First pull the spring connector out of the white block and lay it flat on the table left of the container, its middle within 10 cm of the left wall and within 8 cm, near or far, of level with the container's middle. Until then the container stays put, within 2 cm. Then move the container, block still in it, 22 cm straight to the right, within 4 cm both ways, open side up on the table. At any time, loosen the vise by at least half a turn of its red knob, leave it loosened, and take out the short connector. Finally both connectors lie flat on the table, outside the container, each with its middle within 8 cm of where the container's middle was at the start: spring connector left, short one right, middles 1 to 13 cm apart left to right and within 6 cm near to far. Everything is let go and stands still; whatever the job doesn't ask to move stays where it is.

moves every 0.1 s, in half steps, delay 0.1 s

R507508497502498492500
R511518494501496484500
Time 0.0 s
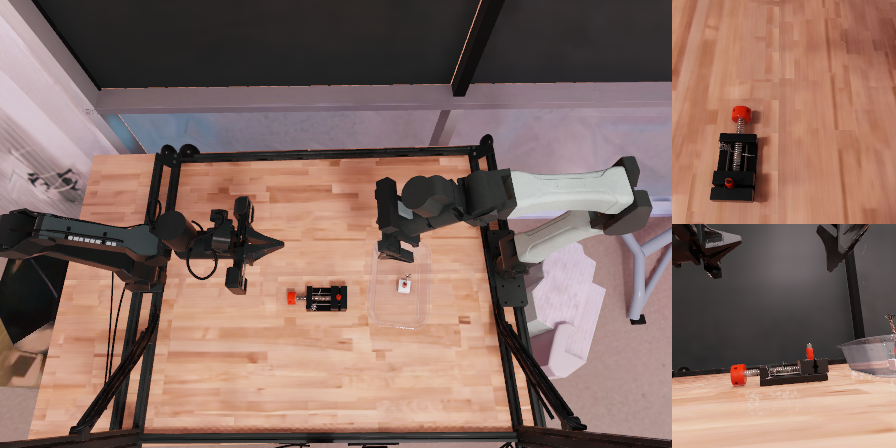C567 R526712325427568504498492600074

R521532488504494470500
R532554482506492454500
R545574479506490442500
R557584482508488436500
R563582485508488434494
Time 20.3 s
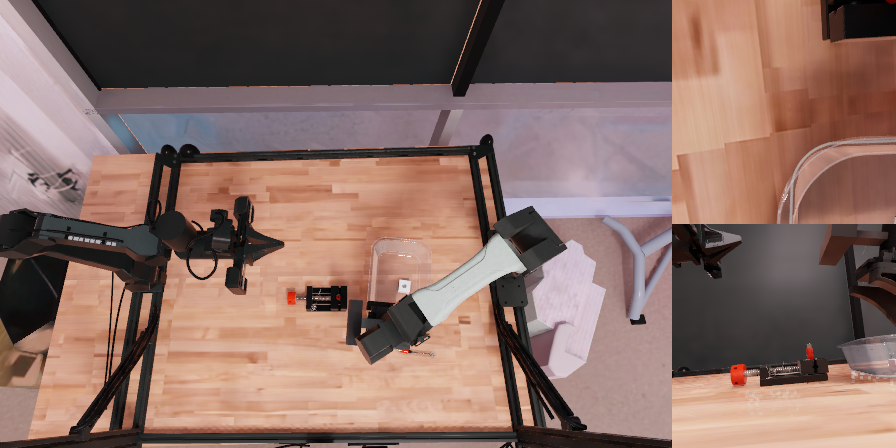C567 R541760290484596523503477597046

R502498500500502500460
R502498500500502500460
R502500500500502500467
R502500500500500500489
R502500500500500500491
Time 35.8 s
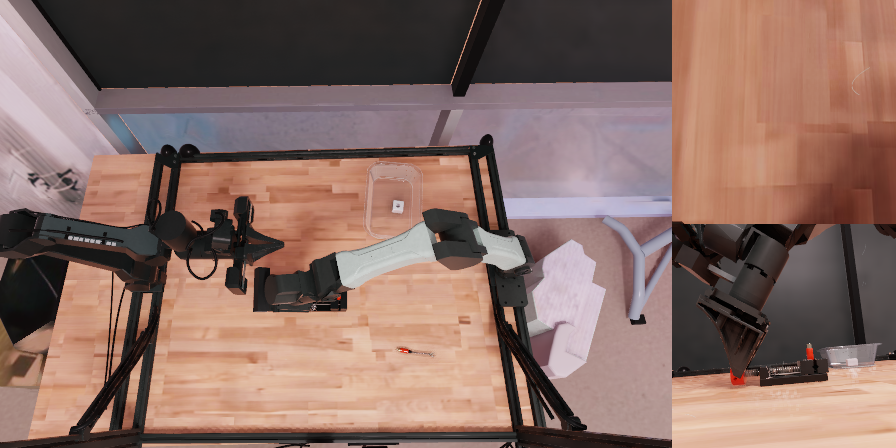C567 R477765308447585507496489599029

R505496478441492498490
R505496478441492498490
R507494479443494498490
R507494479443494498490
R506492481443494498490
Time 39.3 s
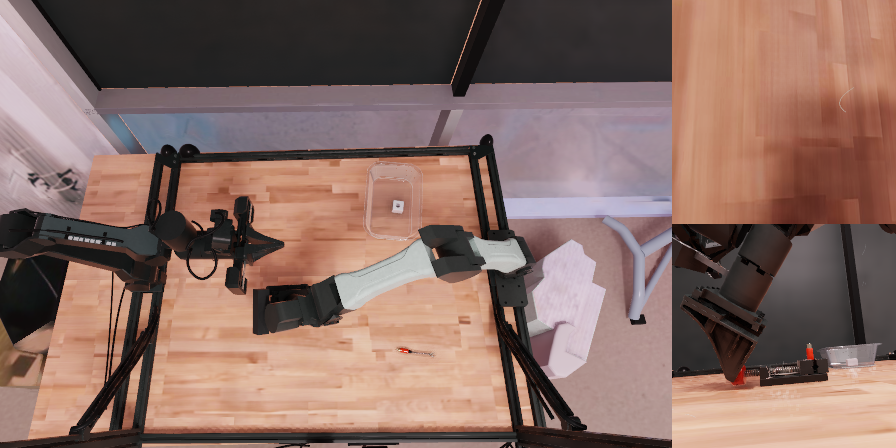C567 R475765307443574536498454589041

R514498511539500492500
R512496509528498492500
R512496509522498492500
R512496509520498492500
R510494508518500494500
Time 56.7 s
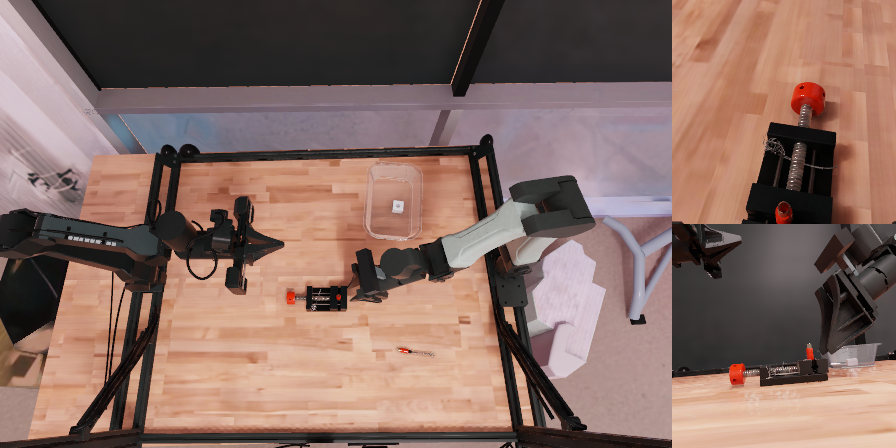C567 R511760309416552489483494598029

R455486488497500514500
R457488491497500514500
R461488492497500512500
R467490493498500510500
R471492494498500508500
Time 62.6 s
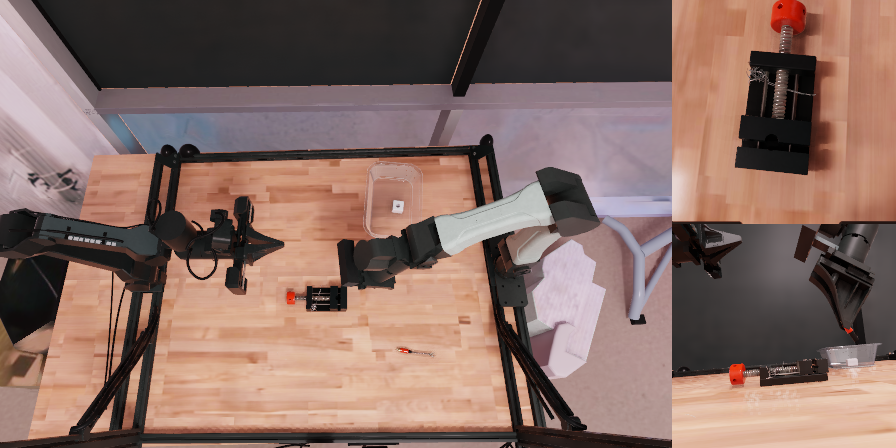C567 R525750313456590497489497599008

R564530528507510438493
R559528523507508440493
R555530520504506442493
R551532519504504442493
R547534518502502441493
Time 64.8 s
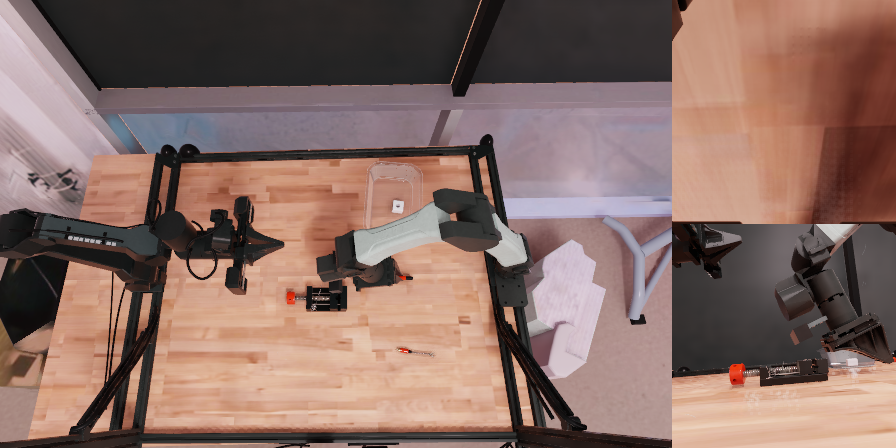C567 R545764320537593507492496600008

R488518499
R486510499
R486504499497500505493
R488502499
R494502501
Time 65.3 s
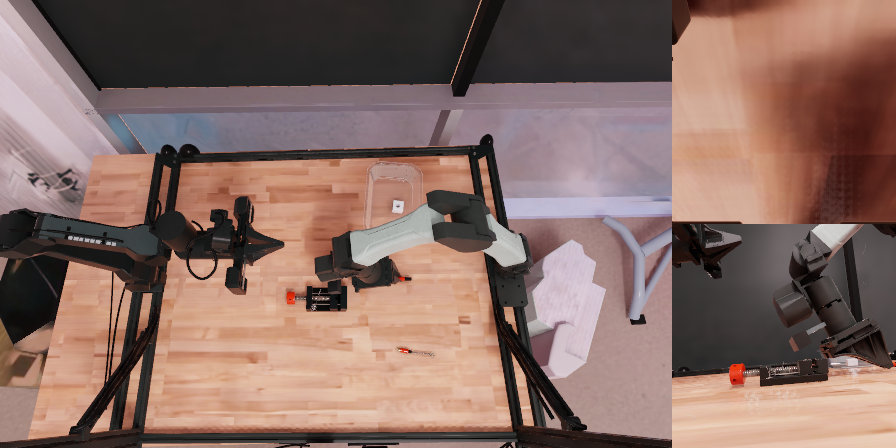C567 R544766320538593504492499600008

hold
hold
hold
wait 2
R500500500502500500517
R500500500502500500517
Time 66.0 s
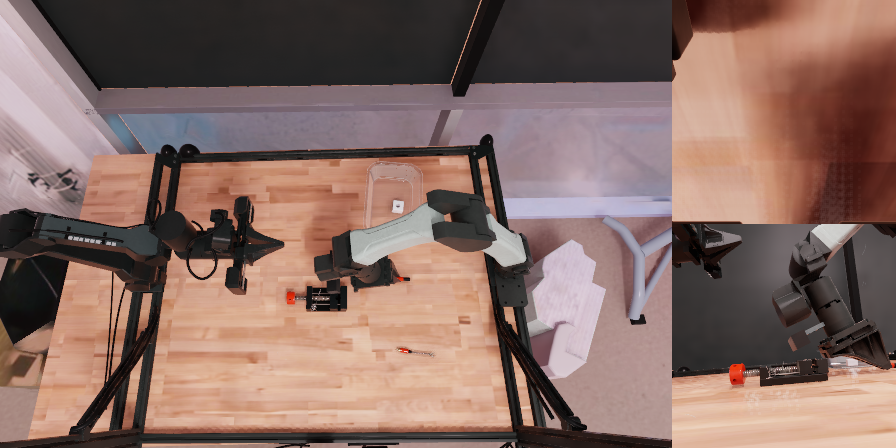C567 R544767320537593504492499600008

R500500500502500500516
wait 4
R500484500502502502500
R500468498503504507500
R502446492502506511500
R503426486503510515500
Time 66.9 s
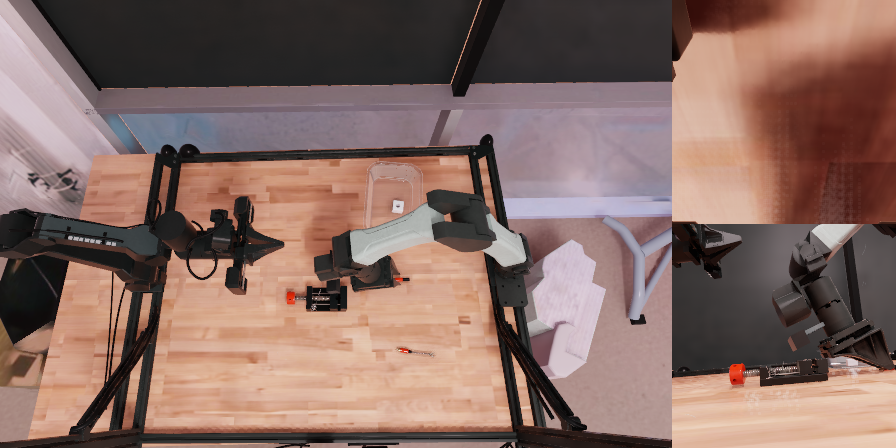C567 R543765320534594504493498600024

R511424466503512517500
R523434450503514515500
R538454428502512511500
R543470415500512508500
R537478412500512510500
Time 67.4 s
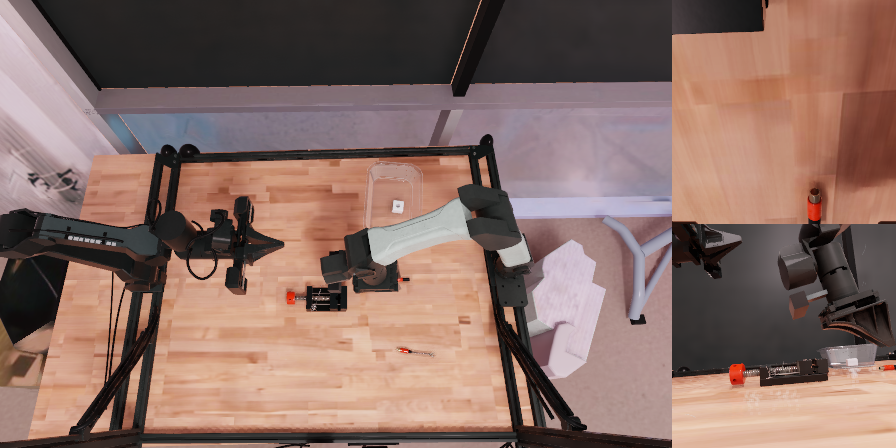C567 R544756312524597505498495600024

R527478414499514514500
R523478413498516518500
R522478415498516518500
R522478415498516518500
R520480414498514518500
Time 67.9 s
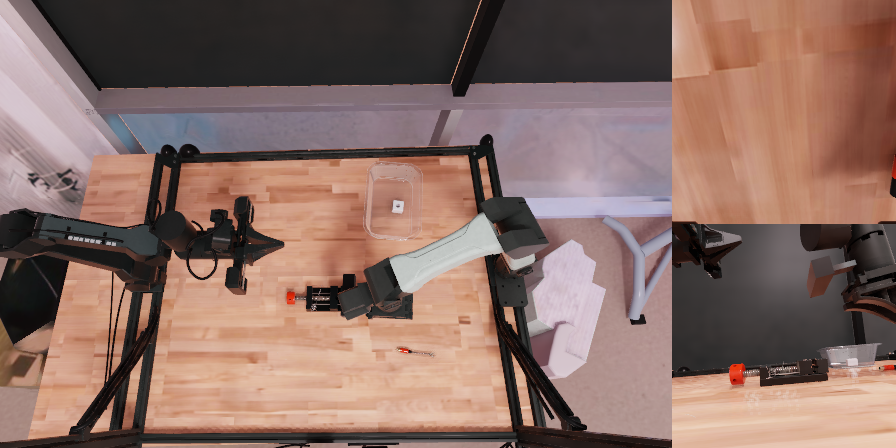C567 R548753296515599506502494600024

R521482421498514518500
R520482433499512516500
R518484446499512514500
R513488470500510510500
R511490476500508508500
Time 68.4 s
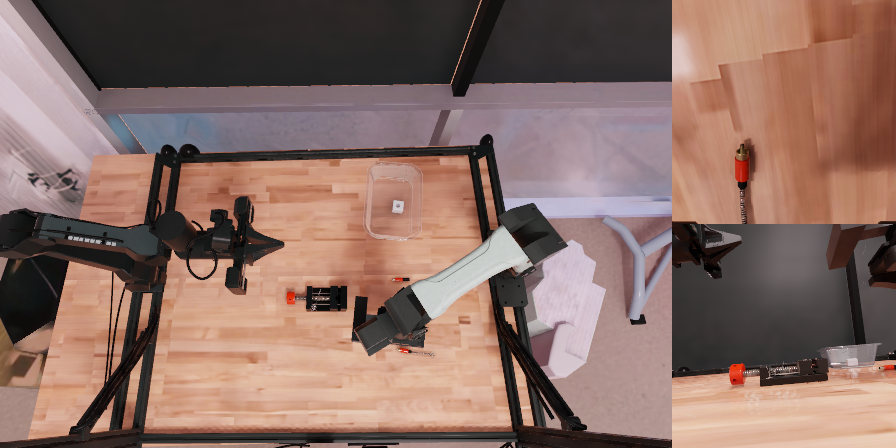C567 R551751282507600504507496600024

R510488480500506508500
R513488478500504508500
R510486480500502508500
R508486483502502509500
R506486489502502509500
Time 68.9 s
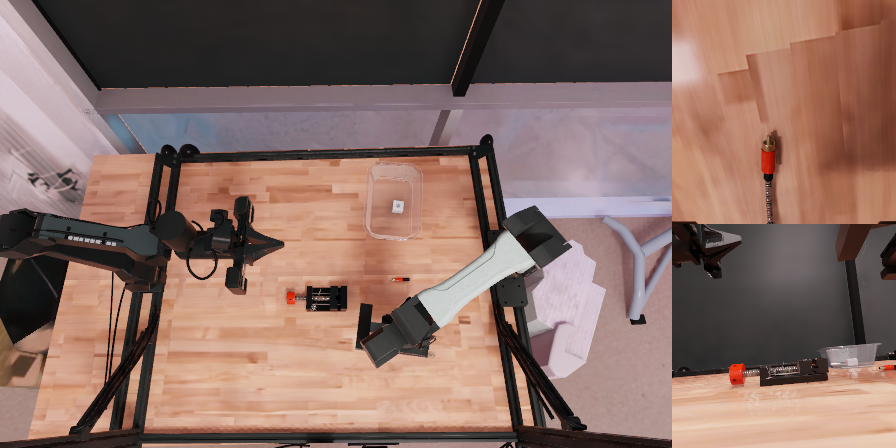C567 R552751278505600503509496600024

R504484489502500511500
R505484487500498510500
R503482488500498510500
R501484494500500508500
R498484498500500508500
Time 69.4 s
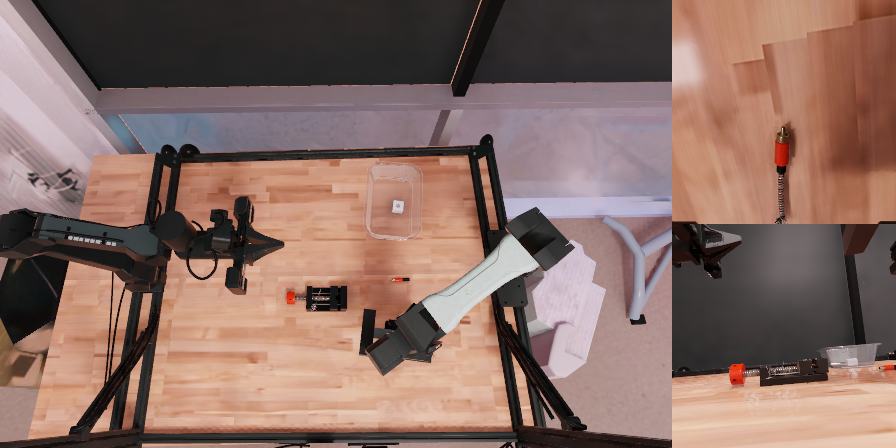C567 R553751276504600503508496600024

R498484500500500508500
R498484500500500508500
R498484500500500508500
R498486500500500508500
R500492500
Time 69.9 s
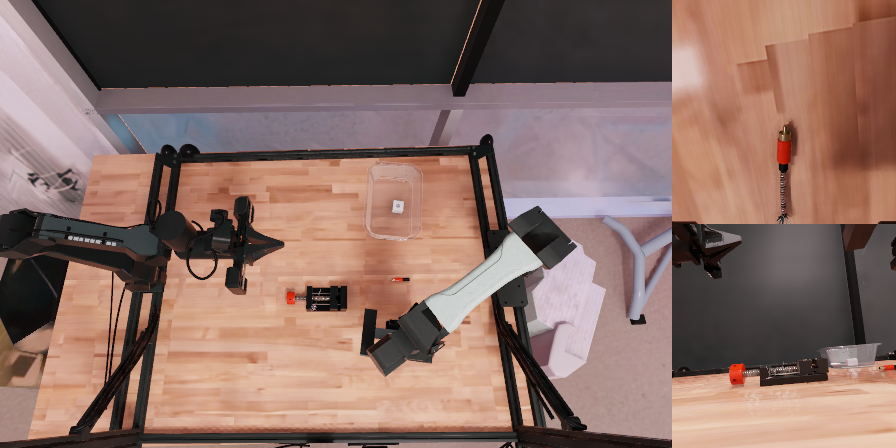C567 R553749275501600503508497600024

hold
R502504502
R503504503
R503504503
R503504503
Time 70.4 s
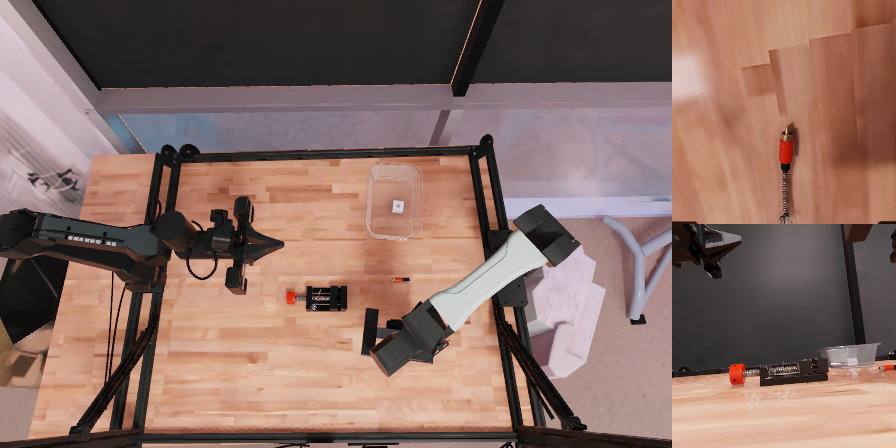C567 R553749275499600503508497600024

R503504503
R503504503
R503504503
R504504501
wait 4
R494516501
R485530503
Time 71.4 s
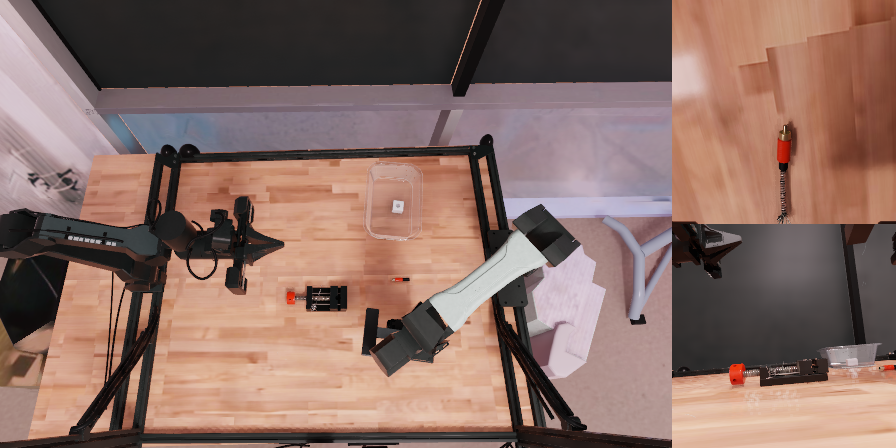C567 R553749276500600503508497600024

R474552505
R468566505
R470564506
R474560509
R476550509
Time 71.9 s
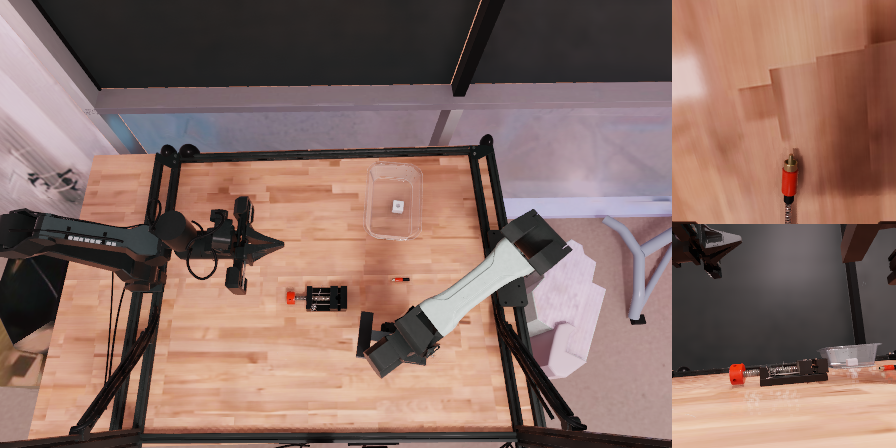C567 R550757275499600503509497600024

R478548508
R484542509
R488538510
R492536510
R494536511
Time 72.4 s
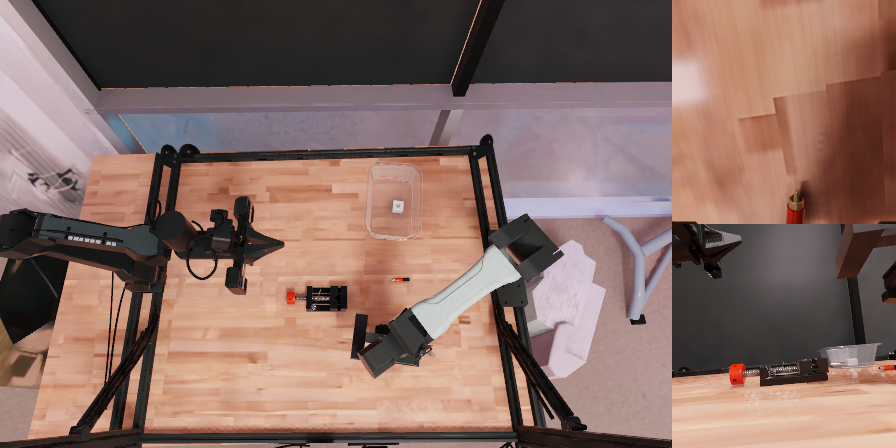C567 R547762275498600502509498600024

R496538511
R496532511503498495500
R496530511
R496530511
R497526512
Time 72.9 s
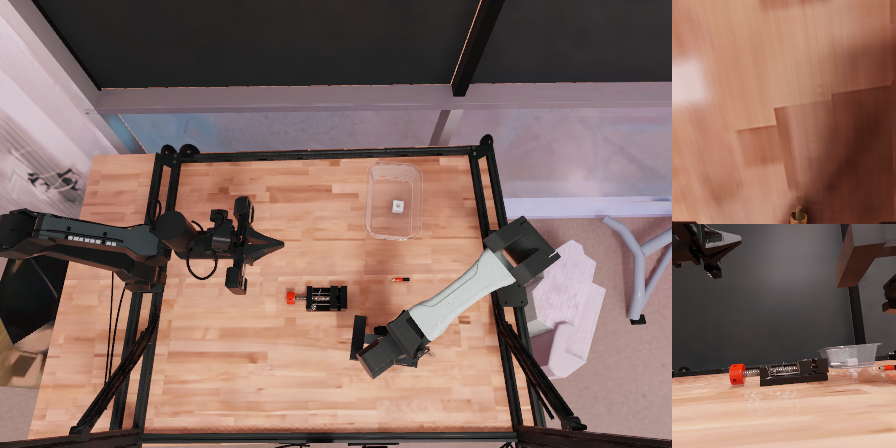C567 R547765274498600502508498600024

R499524514503498495500
R499520514503498495500
R499520512503498495500
R499520512503500495500
R499520514503500495500
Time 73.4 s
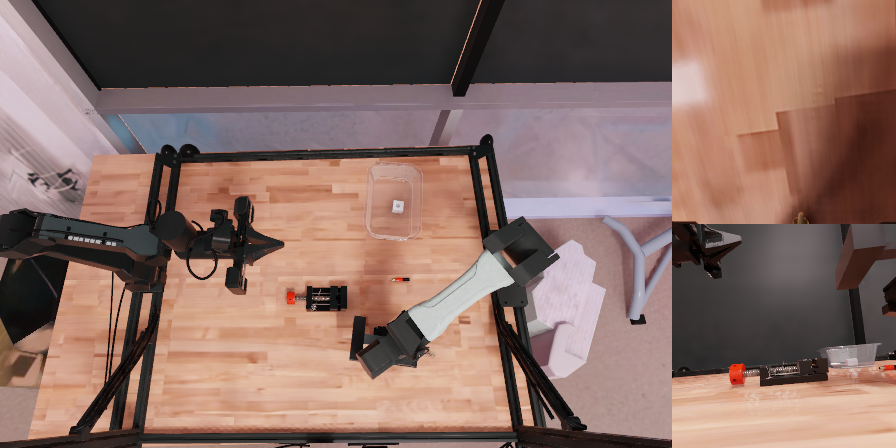C567 R547766274498600502508498600024

R499516512
R500508508
hold
hold
hold
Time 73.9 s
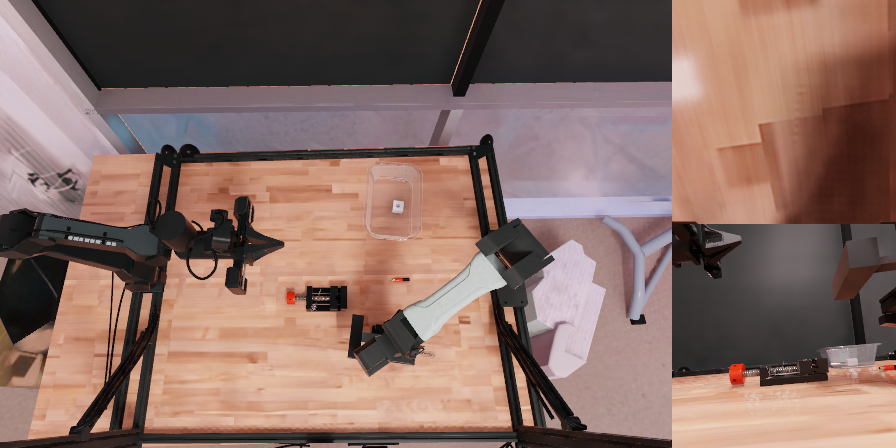C567 R547768276500600504508496600024

R500500498500500500476
R500500498500500500476
R500500498500500500489
R500500500500500500492
R500500500500500500492
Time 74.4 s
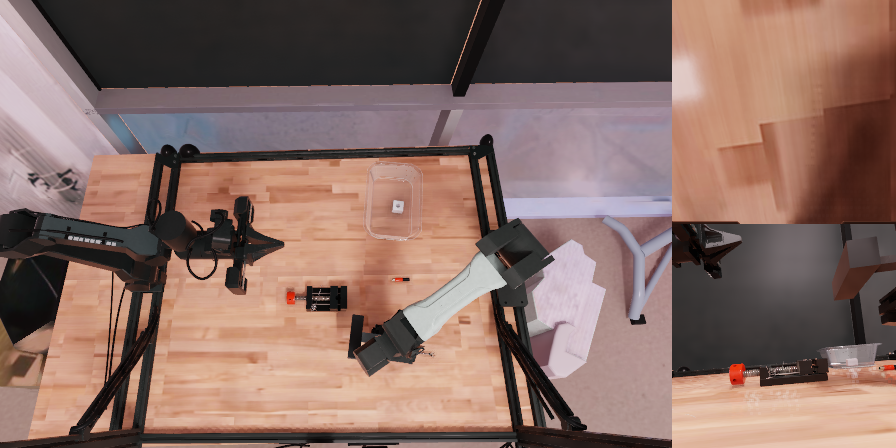C567 R547768276500600504508496600009

R500500500500500500492
R500484500
R500466500
R500458500
R500450500
R498454498
R497460497
R497462497
R495464495
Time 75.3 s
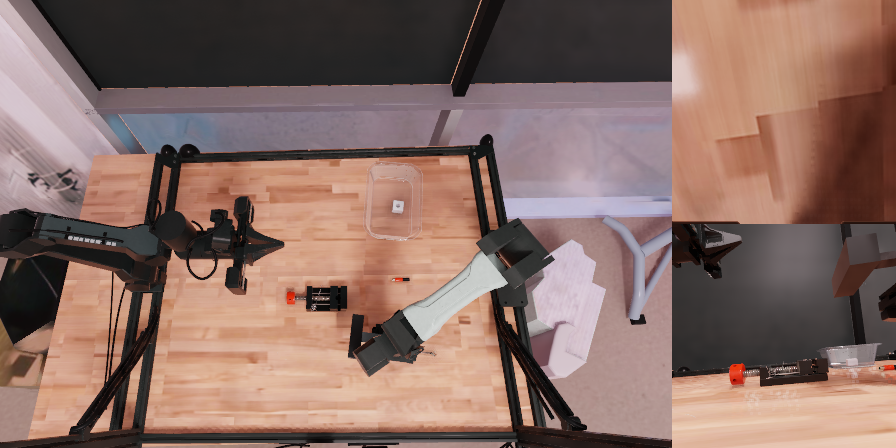C567 R548767277502600505508495600009

R493464494497500505492
R491464494497500505492
R491466494497500505492
R495476497
R500490500
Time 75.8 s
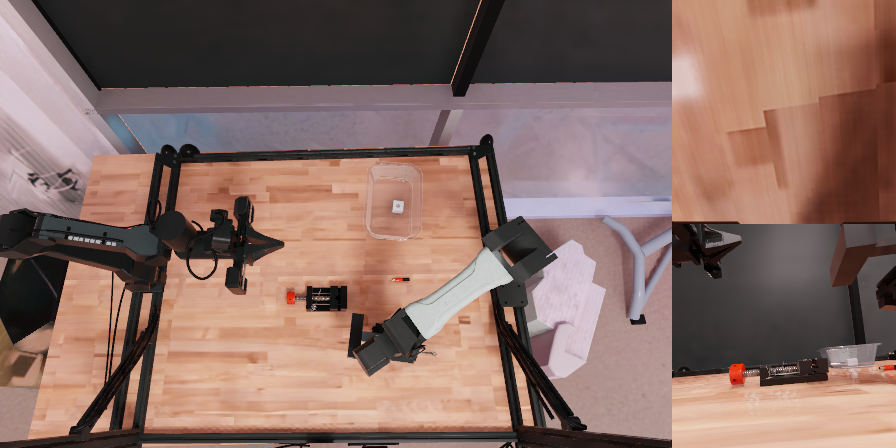C567 R546762276499600503508497600009

R503502503
R503504503
R502504500
R500506500
R500506500
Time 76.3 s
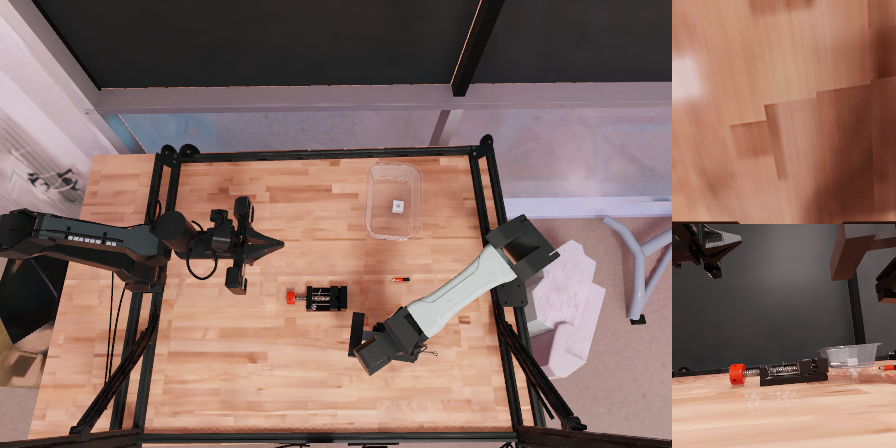C567 R547761276500600504508496600009

R500504500
R500504500
R500504500
R500504500
R500504500
R497504516500498500492
R495506532500494500492
R490506557
R486508577
R484504583
R479498579497494505492
R476496573496494507492
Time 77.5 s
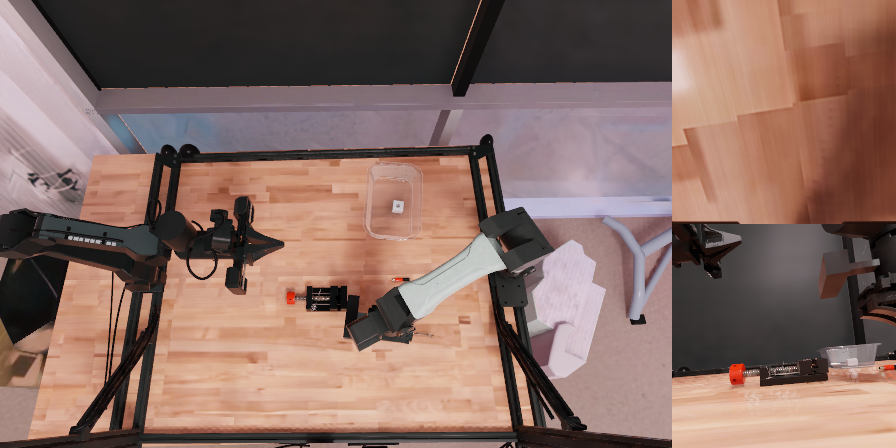C567 R545763291504600505508495600009

R478496567496494507492
R483500550496494507492
R487502542496494507492
R488504536498496508492
R487504534498498508492
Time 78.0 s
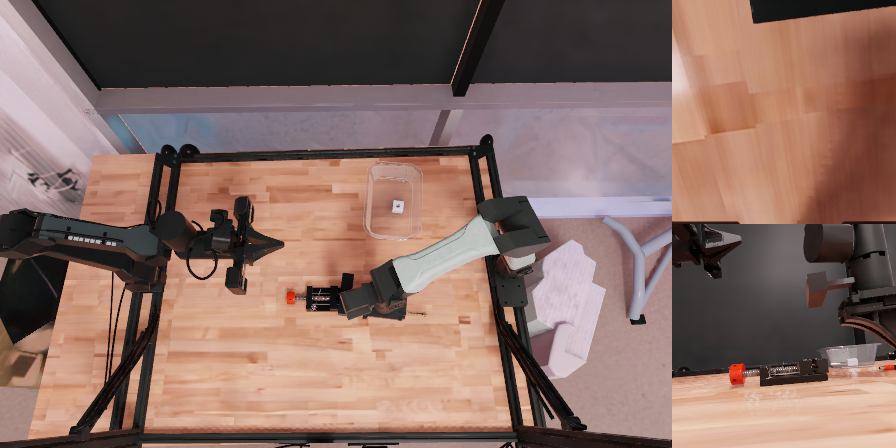C567 R543763300504600505507495600009

R488502526498498508492
R490506518498498508492
R491510512498498508492
R492514510499500506492
R492516510499502506492
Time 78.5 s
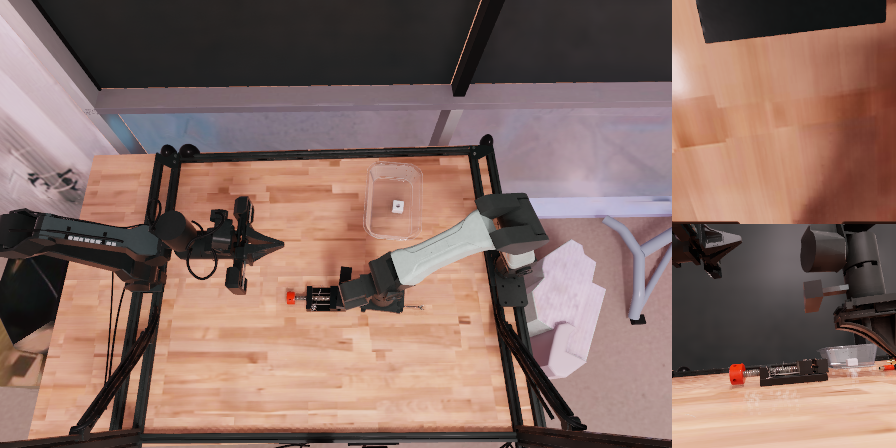C567 R542765303503600504507496600009

R492520509499502506492
R494524507
R497522505
R497518505
R499516506
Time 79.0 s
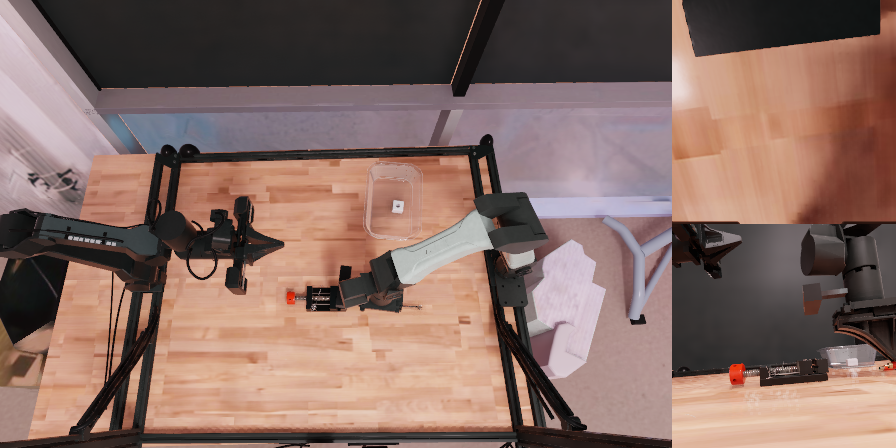C567 R541766303501600504507496600009

R501514506
R501514506
R501512506
R499508504
R500506502
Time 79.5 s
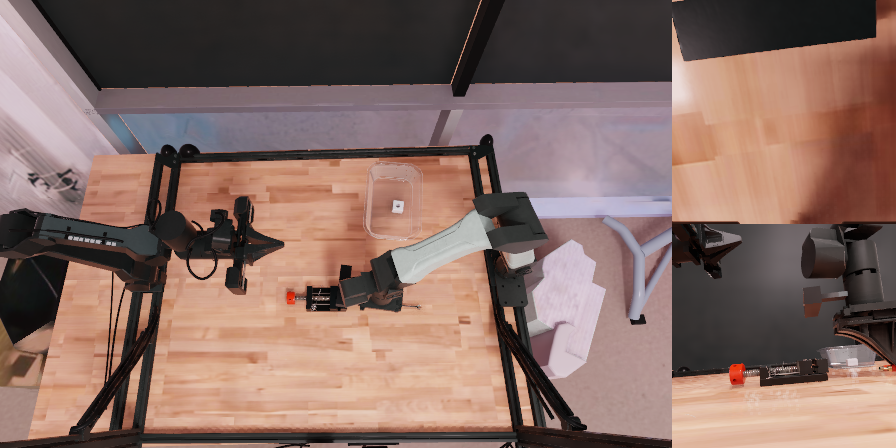C567 R541767304500600503508497600009

R500504500
hold
R502502500
hold
R502500500500500500518
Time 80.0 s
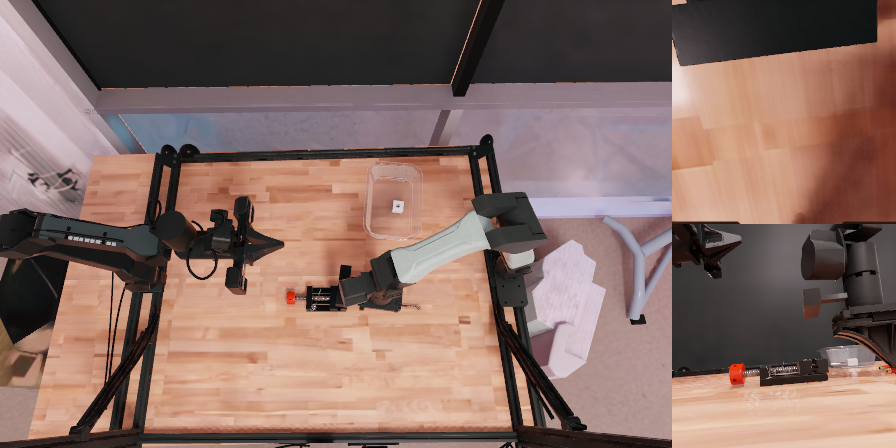C567 R541768304500600503508497600009

R502500500500500500518
R502500500500500500517
hold
hold
hold
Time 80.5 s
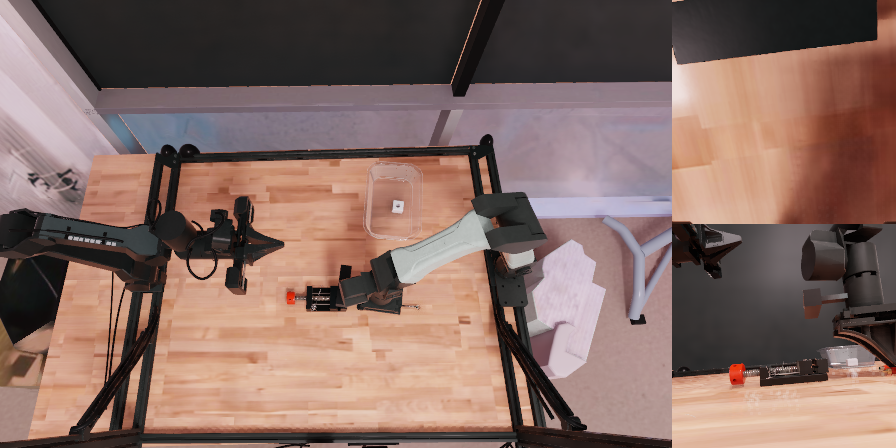C567 R541768304500600504508496600026

hold
R500482500
R498466500
R506440501
R510416502
R517394506
R525386507
R531402509
R533420509
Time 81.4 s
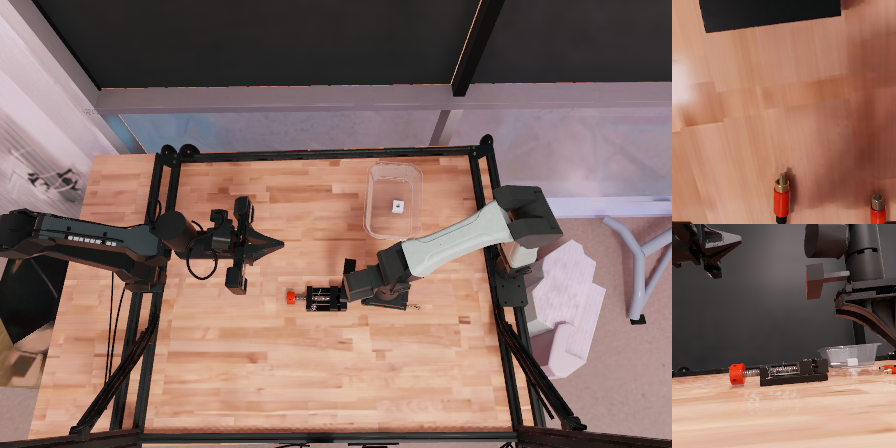C567 R544755305498600503508497600026

R525446507
R515462505
R505468503
R500470502
R498470502
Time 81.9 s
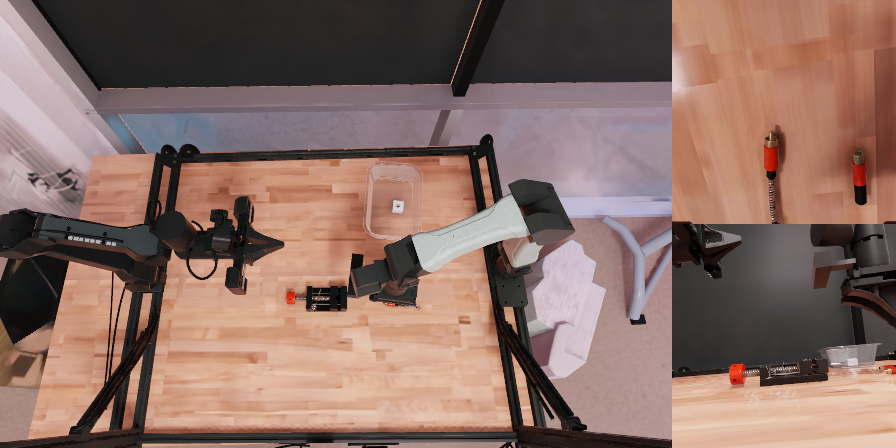C567 R547752306502600504508496600026

R498470500
R496474499
R498482500
R502492500
hold
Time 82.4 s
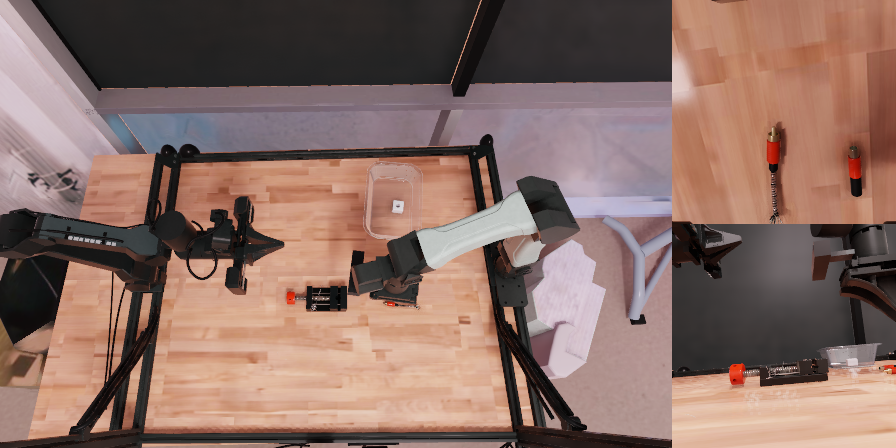C567 R546748306499600503508497600026

hold
hold
hold
hold
hold
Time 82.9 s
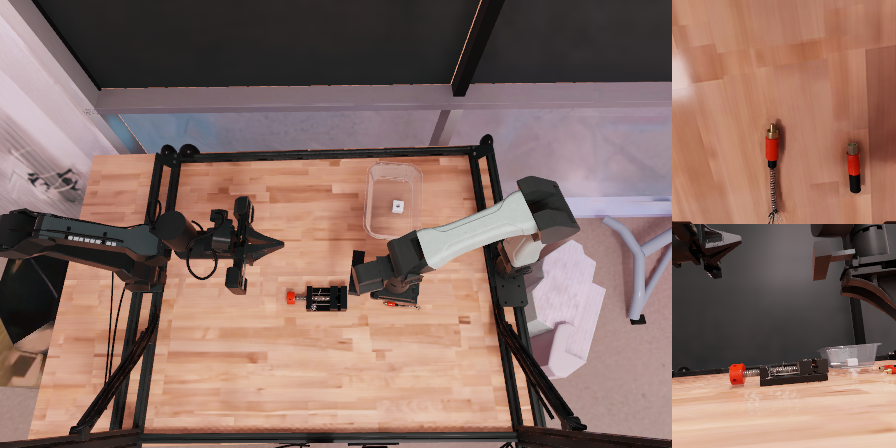C567 R547748306500600503508497600026

hold
hold
hold
hold
hold
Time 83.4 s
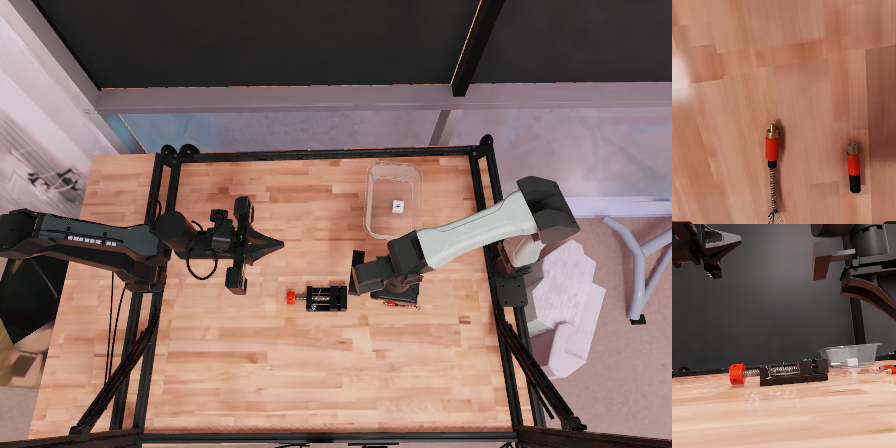C567 R547748306500600503508497600026

hold
hold
hold
hold
hold
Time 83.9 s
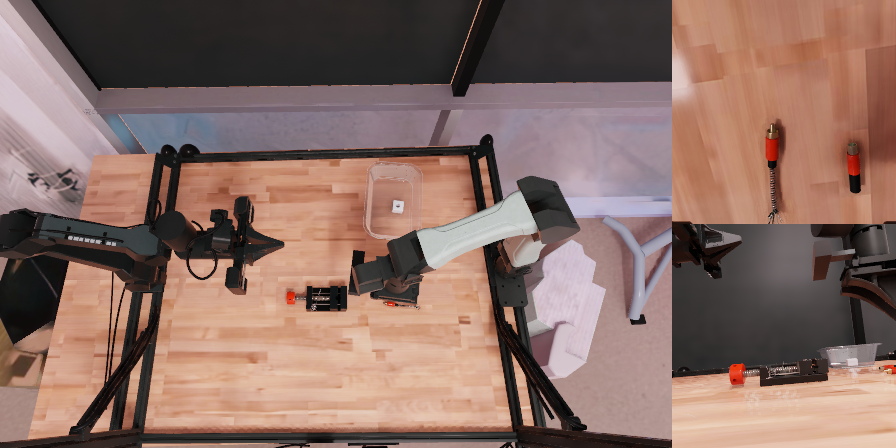C567 R547748306500600503508497600026

done
